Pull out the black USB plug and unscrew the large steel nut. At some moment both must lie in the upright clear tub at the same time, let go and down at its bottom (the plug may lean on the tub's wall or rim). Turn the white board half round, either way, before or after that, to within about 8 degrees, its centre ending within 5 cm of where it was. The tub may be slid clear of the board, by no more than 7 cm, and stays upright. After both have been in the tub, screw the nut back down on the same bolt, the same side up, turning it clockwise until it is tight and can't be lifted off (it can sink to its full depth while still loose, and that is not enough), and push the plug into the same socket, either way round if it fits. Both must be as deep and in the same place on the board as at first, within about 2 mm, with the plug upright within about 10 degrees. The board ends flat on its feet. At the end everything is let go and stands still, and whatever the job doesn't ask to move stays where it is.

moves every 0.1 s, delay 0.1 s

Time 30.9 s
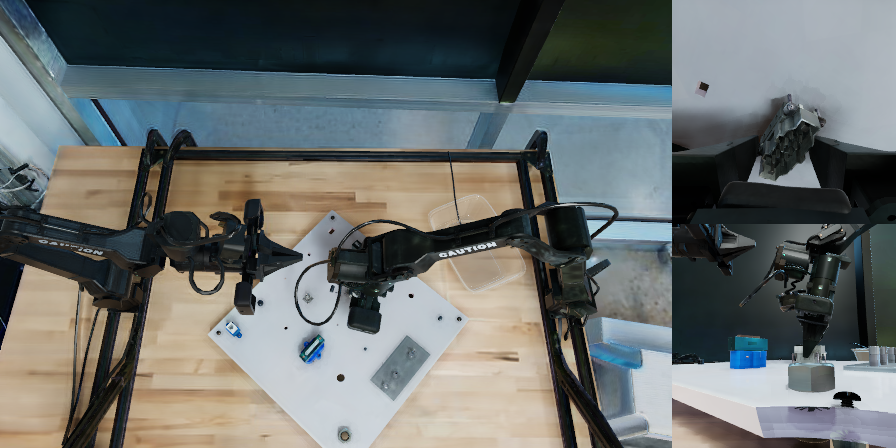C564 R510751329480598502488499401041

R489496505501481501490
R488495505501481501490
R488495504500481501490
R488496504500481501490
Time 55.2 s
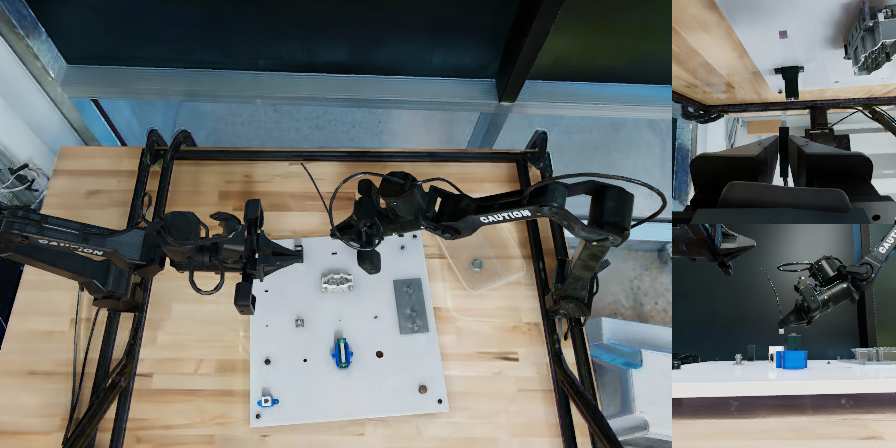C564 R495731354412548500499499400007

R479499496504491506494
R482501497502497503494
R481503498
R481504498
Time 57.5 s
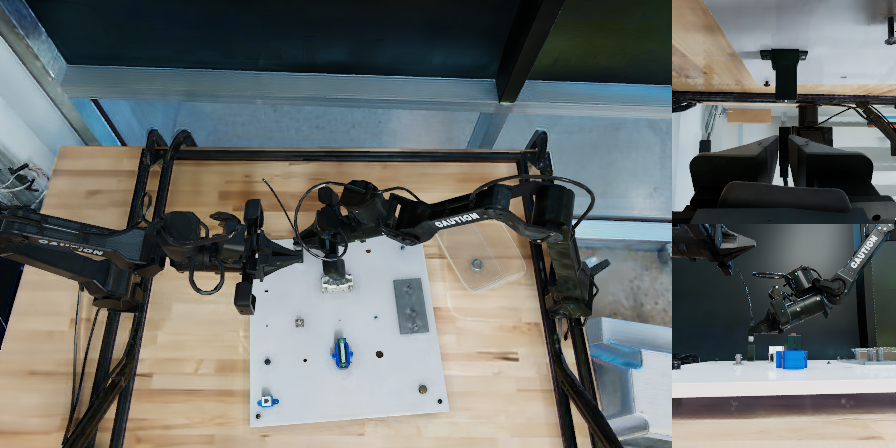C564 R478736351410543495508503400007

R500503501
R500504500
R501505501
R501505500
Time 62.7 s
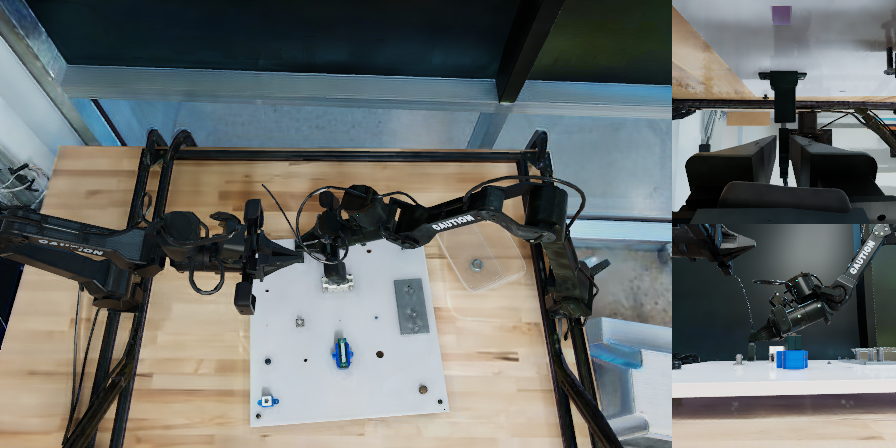C564 R478740351410543494508503400026

hold
hold
R499498499
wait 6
R514495501
R529491501
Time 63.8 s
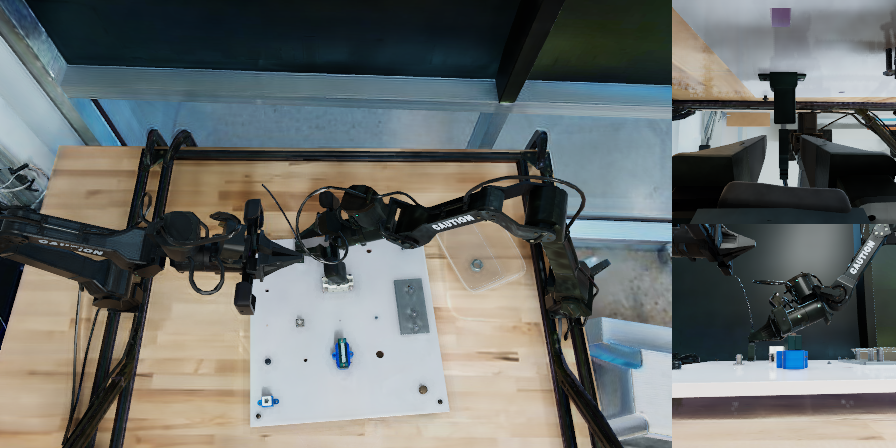C564 R480740351410544494508503400028

R536487502
R522491501
R522496501497506495500
R530498500494511491500
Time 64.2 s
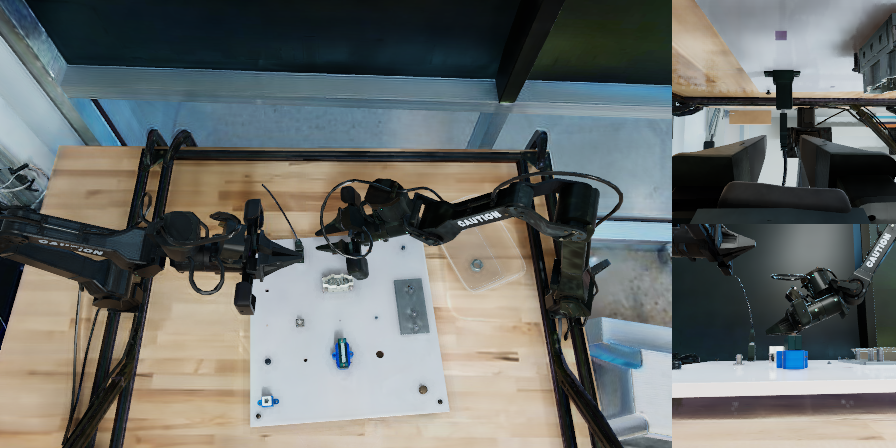C564 R490735351411545495506502400028

R524500500495508493500
R523501500495508493500
R531501499494510490500
R524501500495508492500
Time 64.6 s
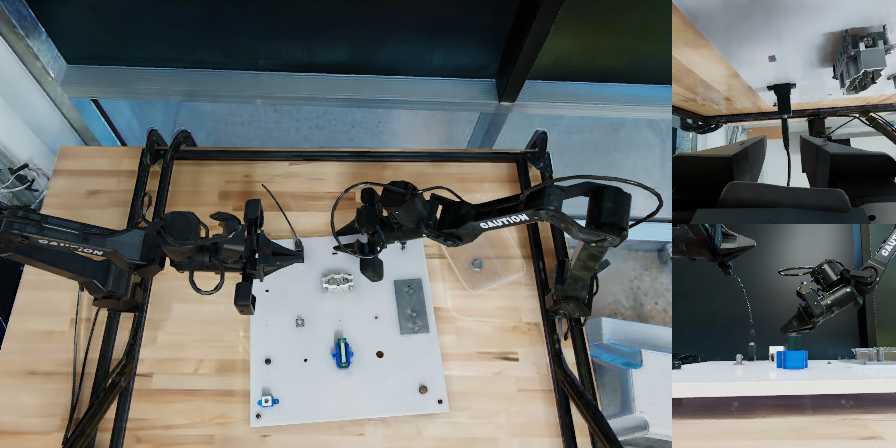C564 R502735351417555504491494401028

R524501499495508493500
R531500498494510491500
R525500499495508493500
R525502500494508492505
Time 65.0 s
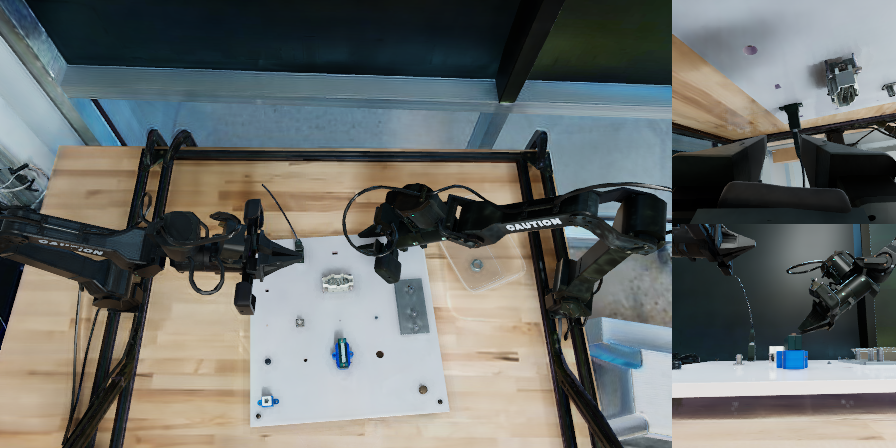C564 R512736351424565509478488403028

R532501499493510490505
R524500499495508493500
R524501499495509493500
R531500499494511491500
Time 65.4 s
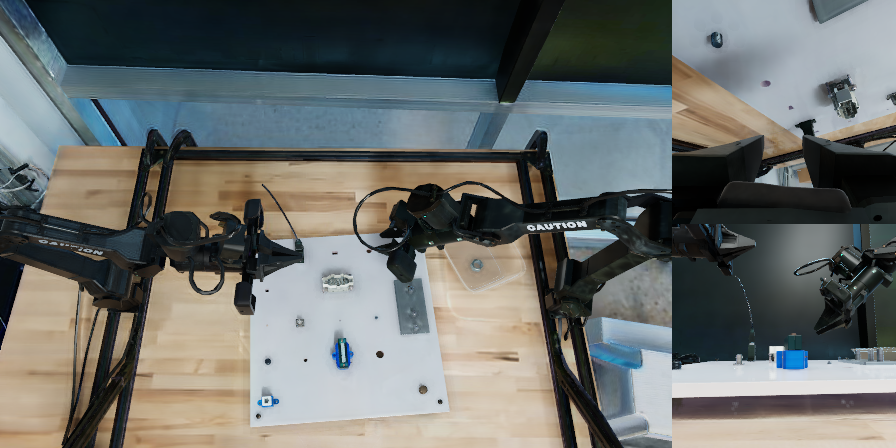C564 R522735350432572512467484407032

R525501500495508492500
R525501500495508492500
R531500499494510491500
R524500499495508493500
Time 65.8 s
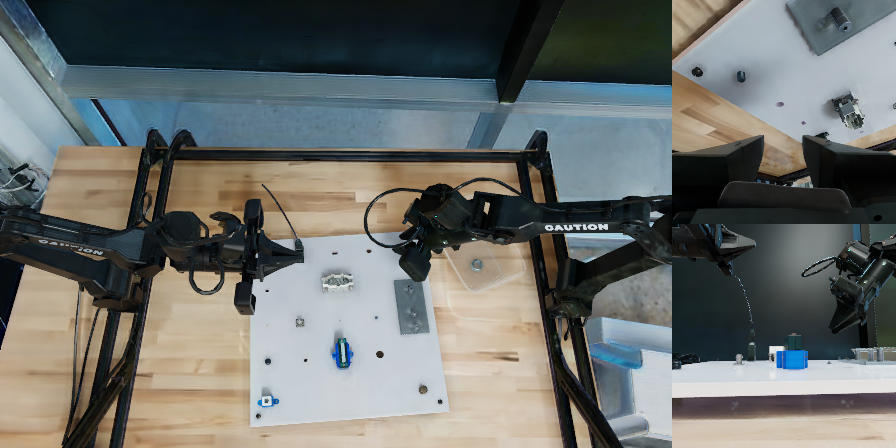C564 R534735349444582514452482414032

R524500499495508493500
R531500499494510491500
R524500499496509493500
R525501499495509492505
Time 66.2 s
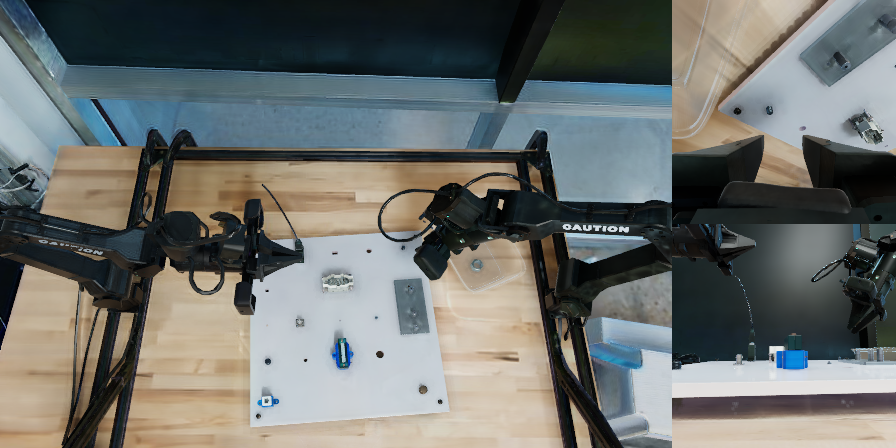C564 R544735349455588514439481423032

R531500499494510491505
R524500499495508493500
R525500499495508492500
R531499499494510491500
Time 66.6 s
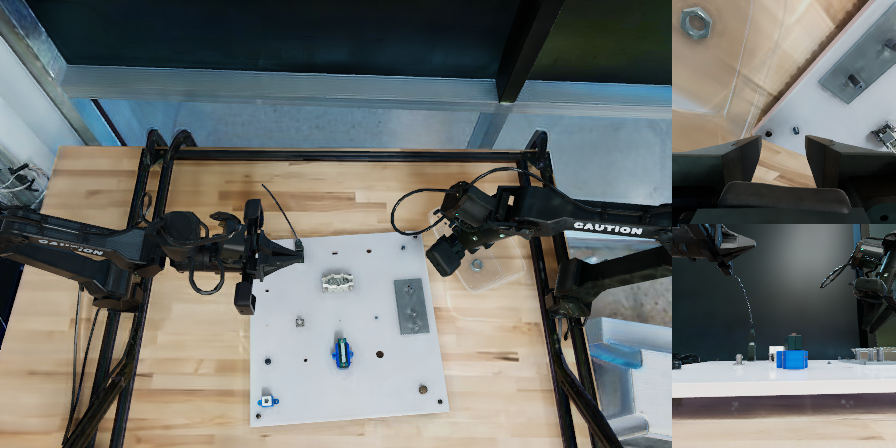C564 R553735348465593513430483431036

R525500499495508493500
R525501498495509492500
R530500499494511491500
R524500499495508493500
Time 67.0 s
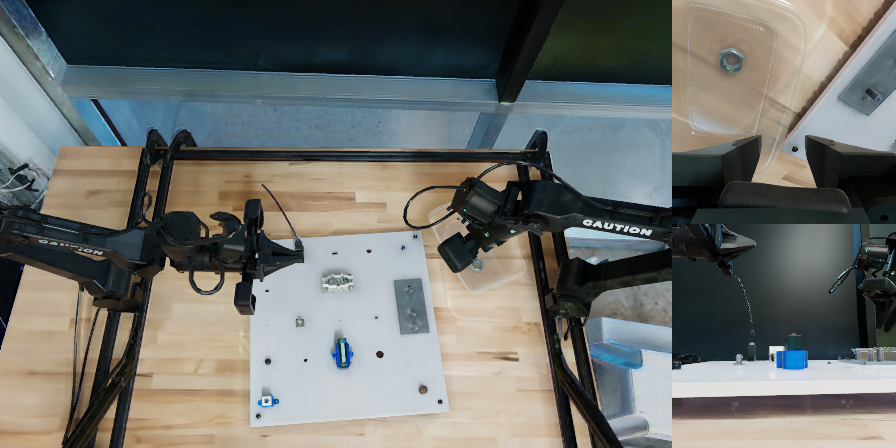C564 R566735348480598509419488443036

R521502498494508493500
R521503499494509492500
R518503499495508493500
R511508498496506494500
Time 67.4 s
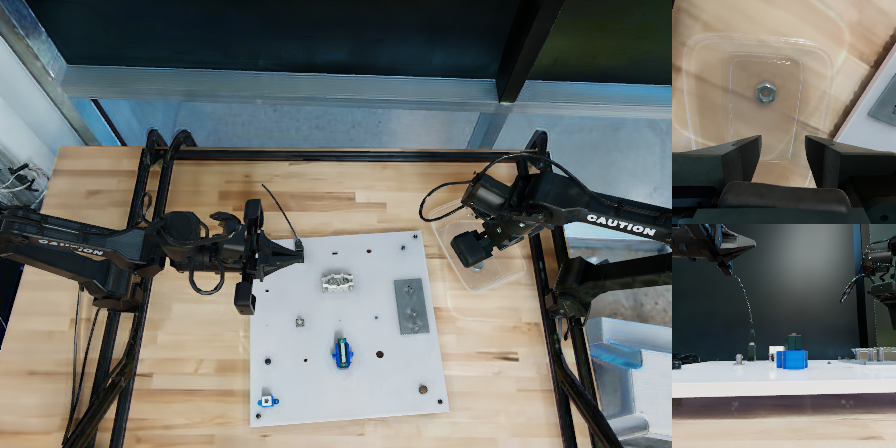C564 R574736347490599503412492454036

R505511500497504496500
R505512500497504496500
R503510500498503497500
R502508499499502497500
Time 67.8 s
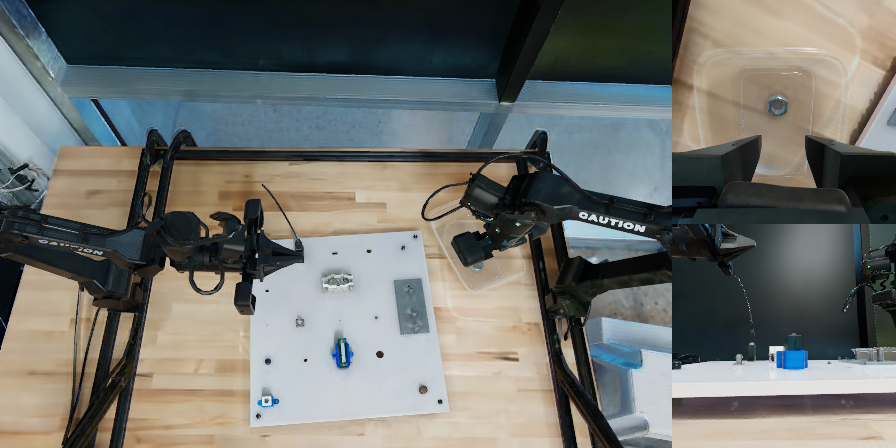C564 R576740347495600500409495459036

R502507499499503498500
R503506500499503498500
R503506500499502498500
R502506500498502498500
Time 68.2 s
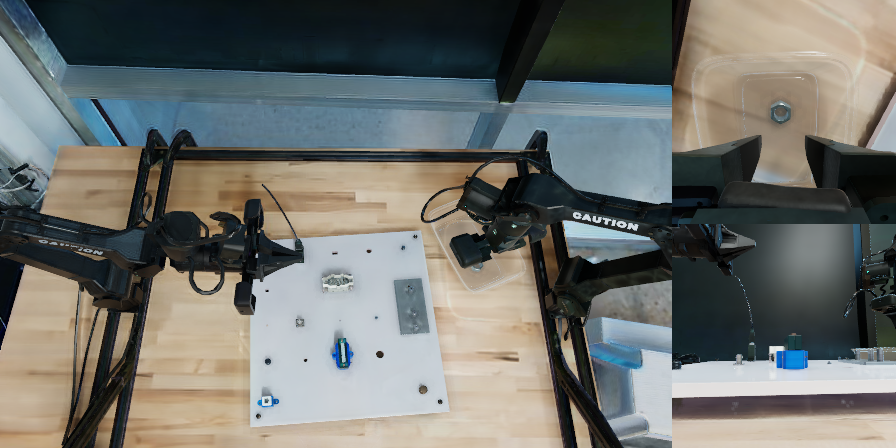C564 R577742347497600498408497461036

R501505500
R501502500
hold
hold
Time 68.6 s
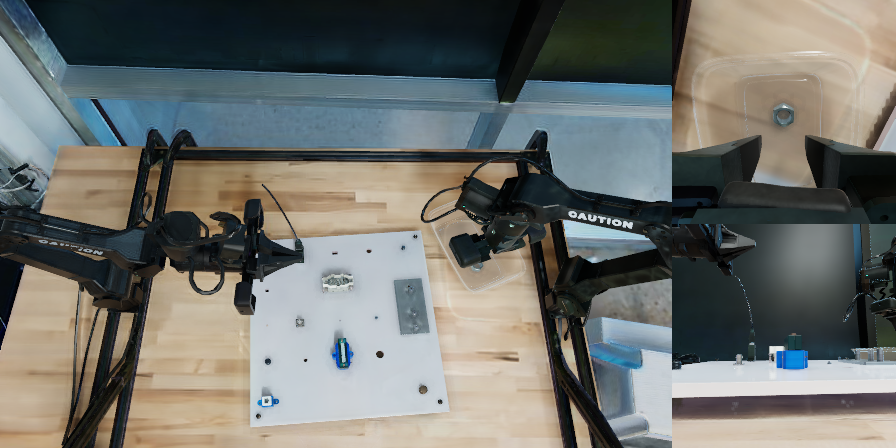C564 R577743347498600497407498463036

hold
R500511499
R500521499
R500524500
R500520500
R500517500
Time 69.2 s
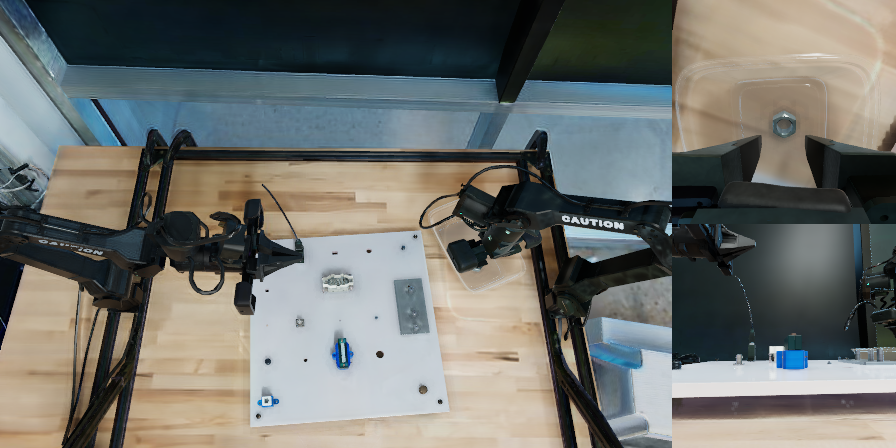C564 R577751347498600497407497463036

R500510500
R500508500
R500508500
R501508500
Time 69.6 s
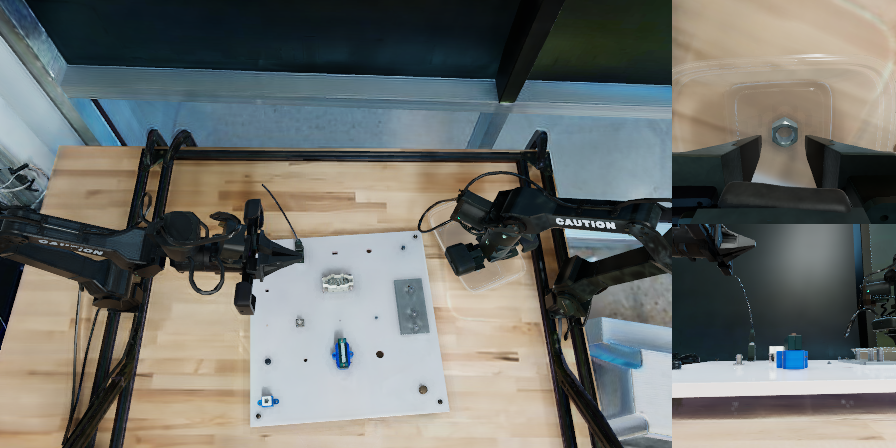C564 R577755347498600497407497463037

R501507499
R500507500
R500507500
R500506500
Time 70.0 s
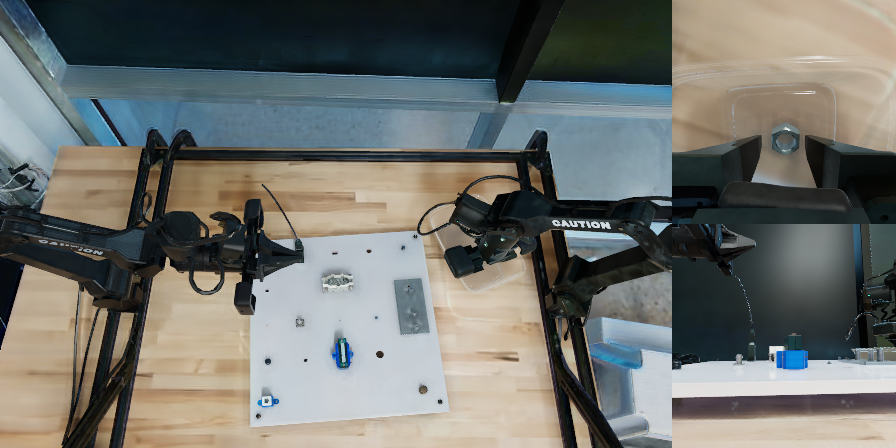C564 R577758347498600497407497463037

R500504500
R501503500501500499464
R500501500501500500464
R500500499500500500477
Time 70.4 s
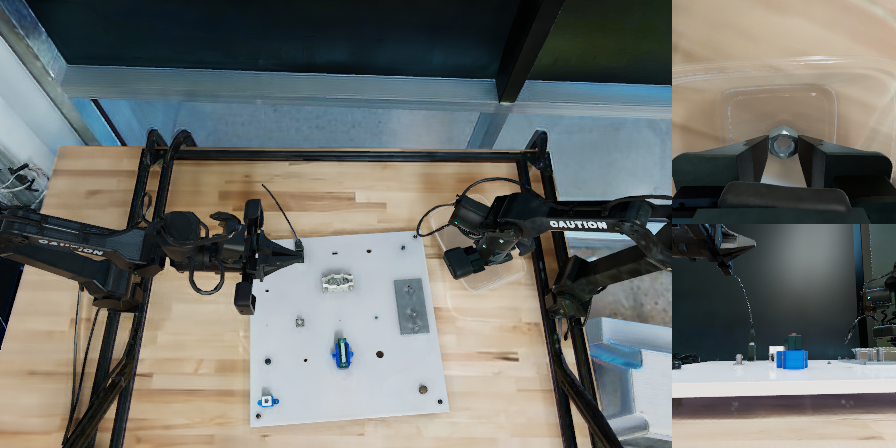C564 R577759346498600498407498463023

R500500499500500500478
R500500500500500500478
R500500500500500500478
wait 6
R500477500500498500490
R500454500500496500490
R496450492499494499490
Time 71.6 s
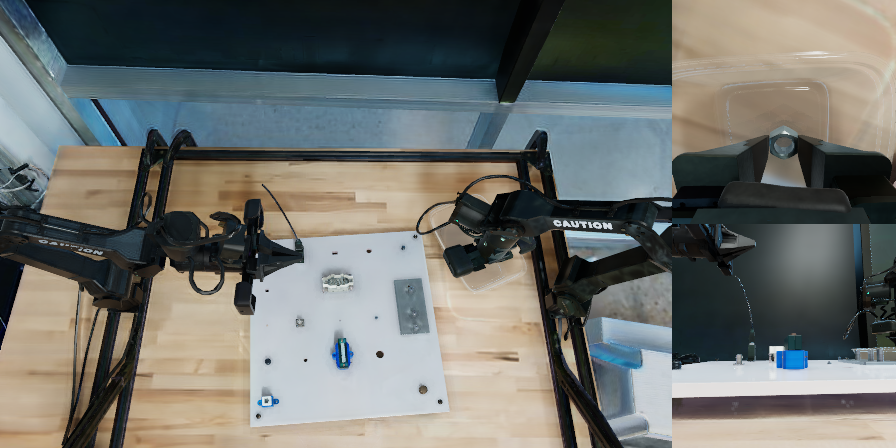C564 R577750346499600498408498461023

R492459484499493499490
R486478475500493500490
R484492470500493500490
R483498467500492500490
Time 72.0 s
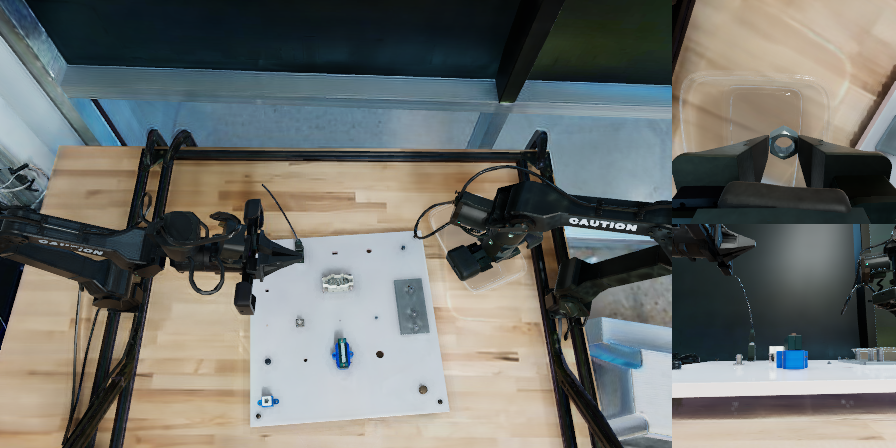C564 R572740337500600497412498452023

R489499481500495500490
R489500481500495500490
R486500474499494500490
R482499466499492500490
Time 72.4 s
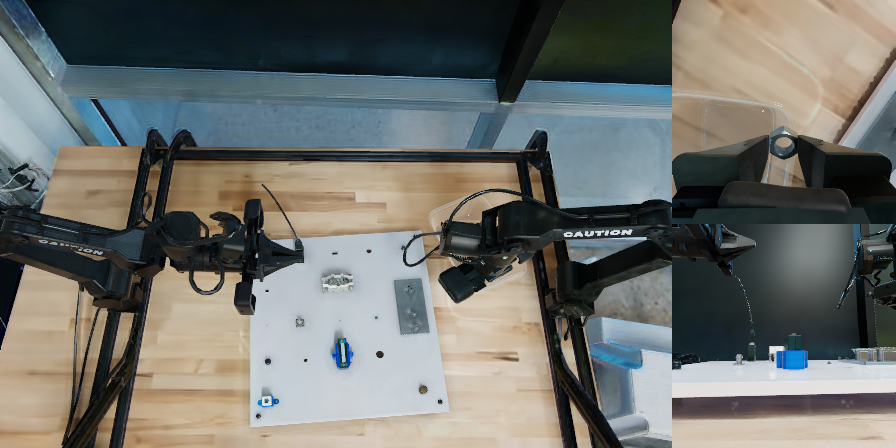C564 R567740328500600497417499444023

R488499480500496500490
R488500479500495500490
R485500473500494500490
R482500466500492500490
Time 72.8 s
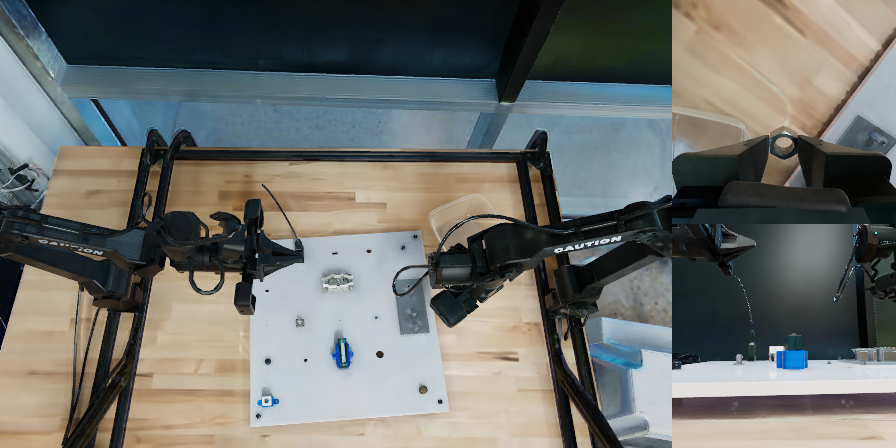C564 R561740318501600497422499437023

R489499479500495500490
R489499479499495500490
R485500473500494500490
R482500467500492500490
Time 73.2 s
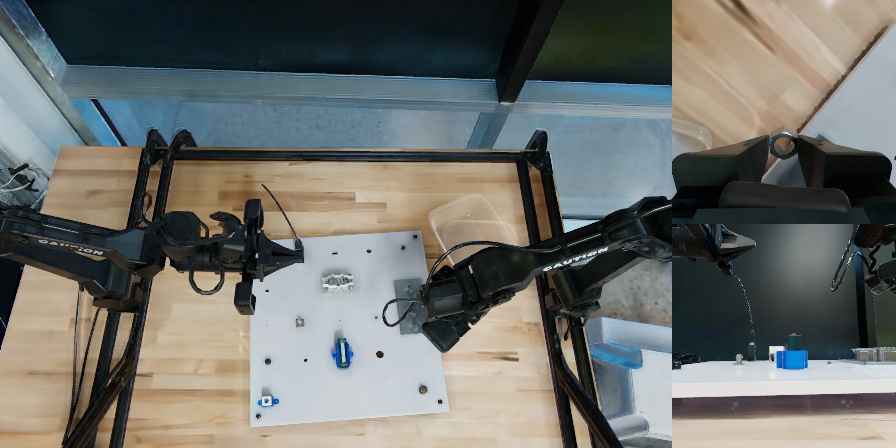C564 R556740308502600497428499431023

R488500479500495500490
R488500479499495500490
R485501473500494500490
R483501466500492500490
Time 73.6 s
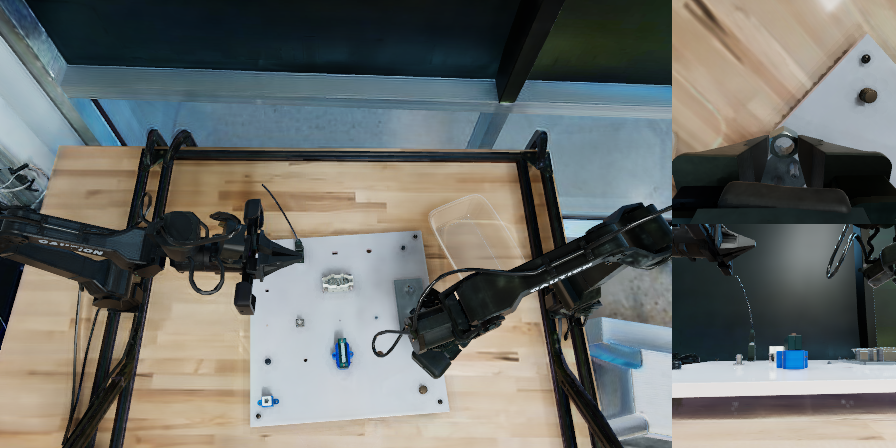C564 R550740298502600497434499425023

R490501480500495500490
R490505482500497500490
R489508480
R489508478500498500490
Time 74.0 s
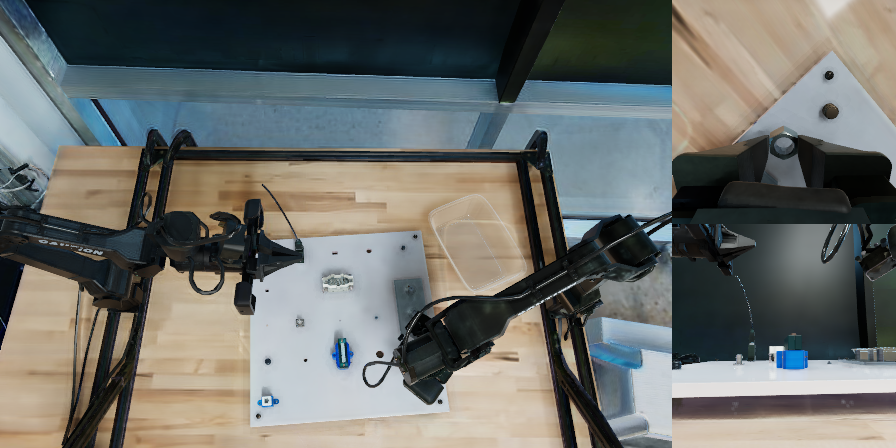C564 R545742289503600497438499421023

R493505487
R494506491
R495507490
R495506490
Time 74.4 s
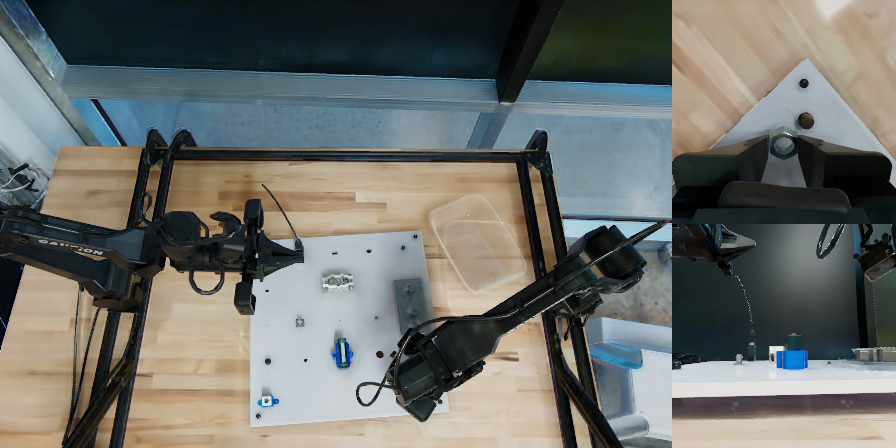C564 R543745284503600497439499421023

R496505493
R496504494
R496503495
R497503494
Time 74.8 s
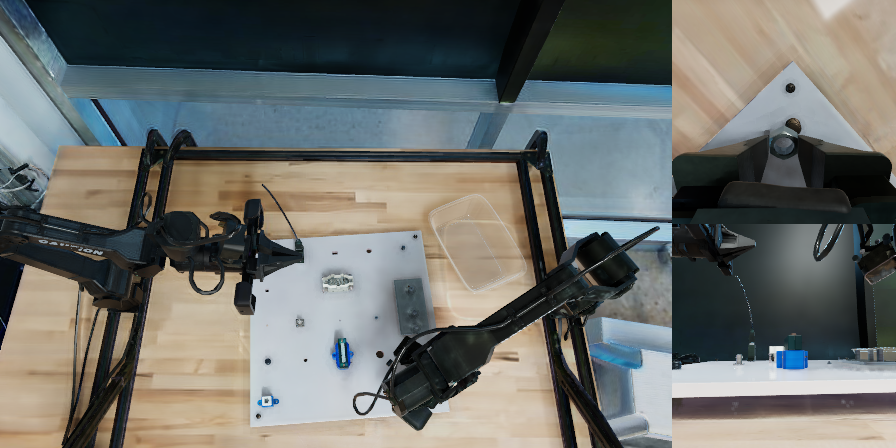C564 R541747282503600497439499421023

R497504495
R497504495
R497502497
hold
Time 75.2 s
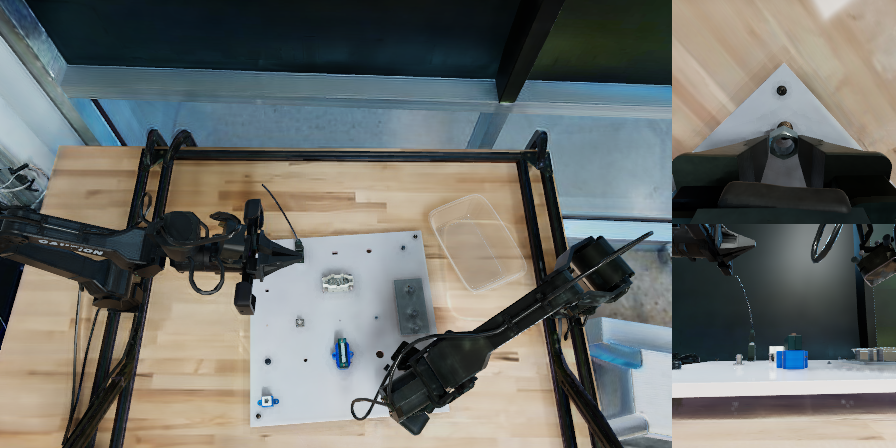C564 R541748280503600497439499421023

hold
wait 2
R500504500
R500508500
R501507500
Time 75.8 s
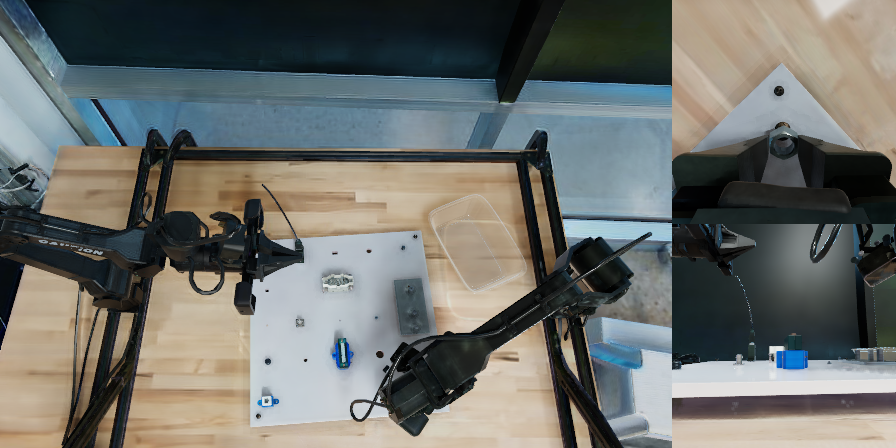C564 R540749280503600497439499421023

R500506500
R500505500
R500506500
R499506500
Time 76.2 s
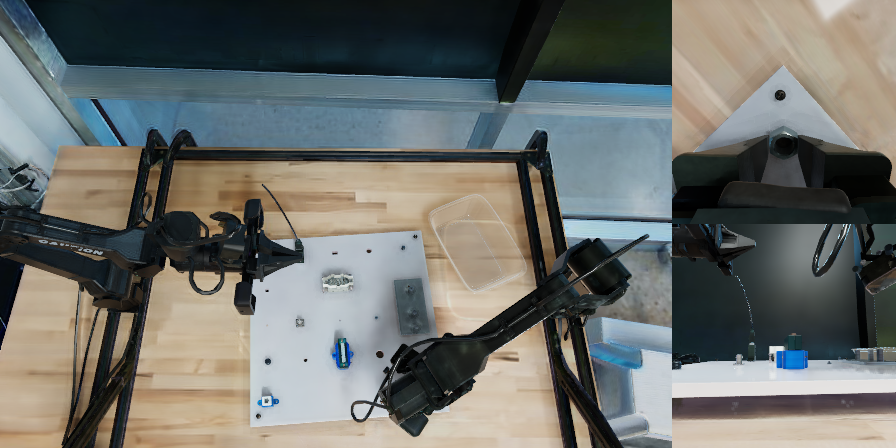C564 R541752280503600497439500421023

R499506500
R499506500
R500504500
R500502500
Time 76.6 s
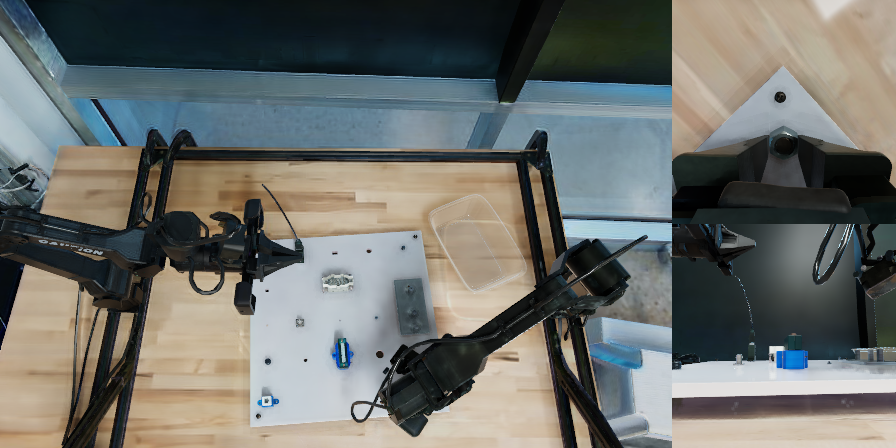C564 R541753280503600497439499421023

R500503500
R499503501
R500503500
R500502500
R500503501
R500503501
R500502500
R500502500
R500503501
R500503500
R500503501
R500502500
R500502500500517500490
R500503500499534499490
R500503500499543499490
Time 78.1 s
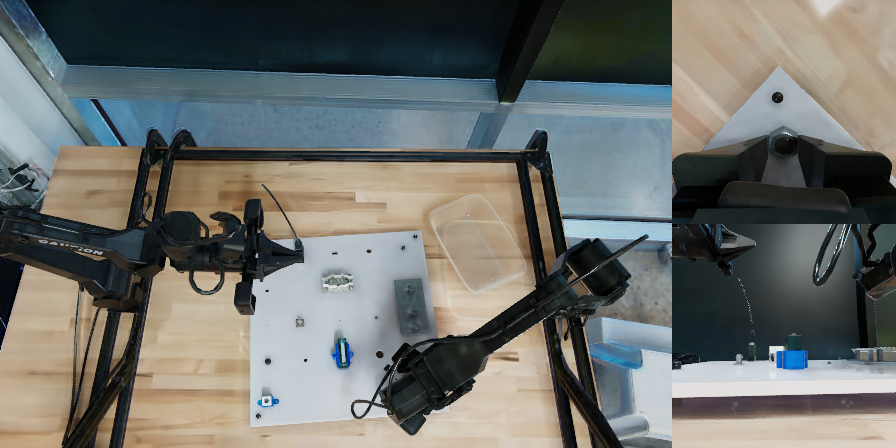C564 R541753280502600496423499437023

R499502500499543499490
R500502501499543499490
R500502501499543499490
R501502501499543499490
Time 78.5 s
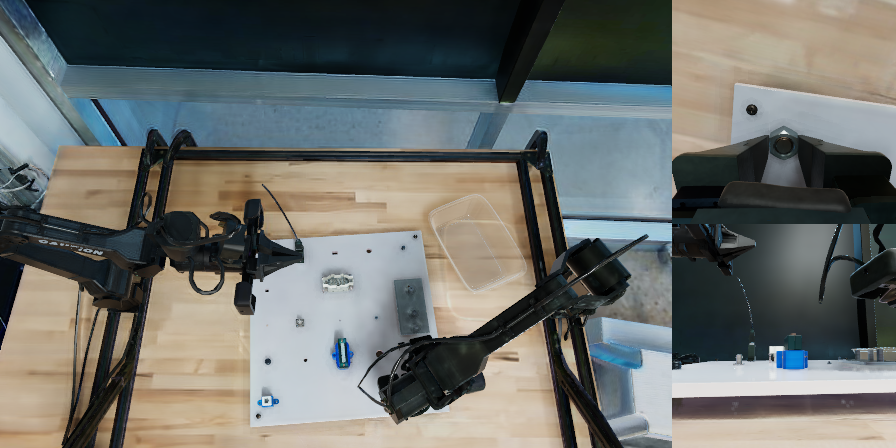C564 R540753280500600495400499491023

R501502500500543498490
R501502501499543498490
R501502501500542499490
R502502501500525499490
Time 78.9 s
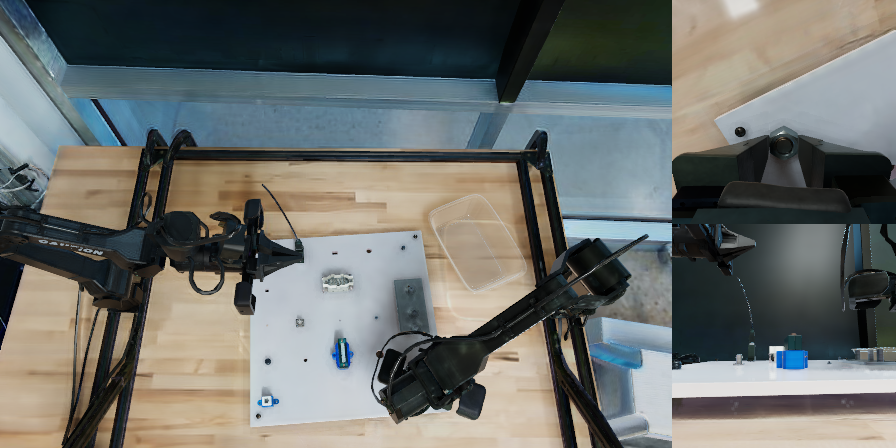C564 R540753281498600496412500548025

R501501501500509499477
R501502501500500499476
R501502501500500500476
hold
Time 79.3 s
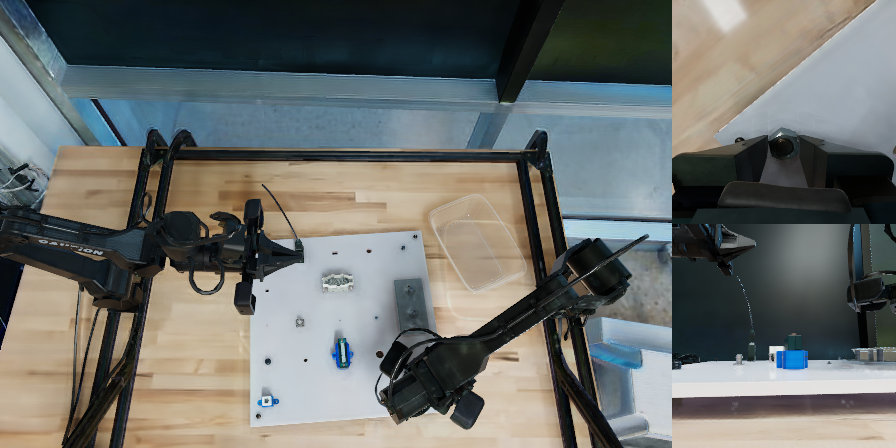C564 R540753281497600496417500556025

R501502501
R501501500
R502502501
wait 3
R501501500500500499518
R501501500500500499518
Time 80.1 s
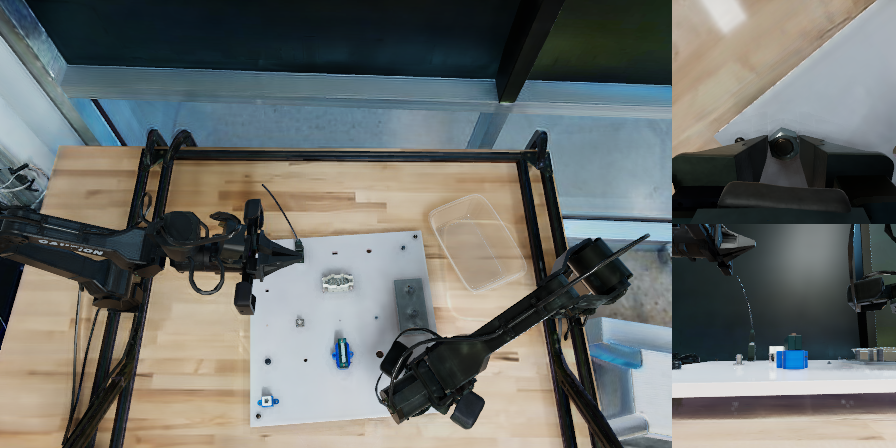C564 R540753281497600496417500556026

R501501500500500499516
hold
hold
hold
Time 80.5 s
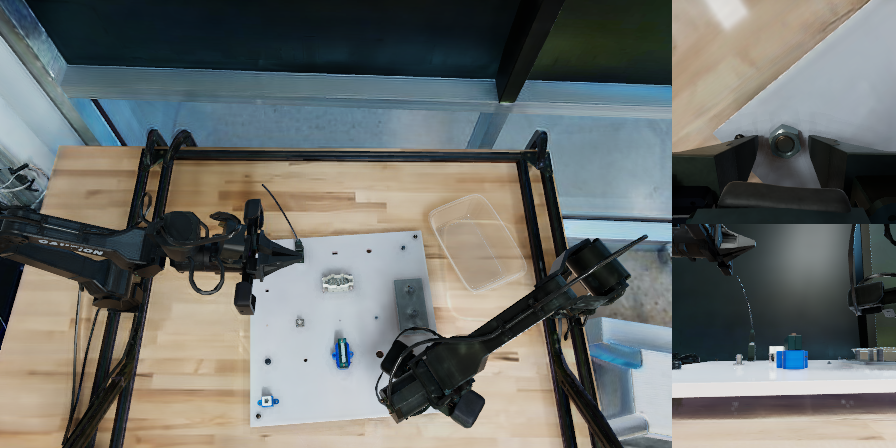C564 R540754281499600497417501556042

hold
R500479501
R502459502
R512455512
R520462520
R525467525
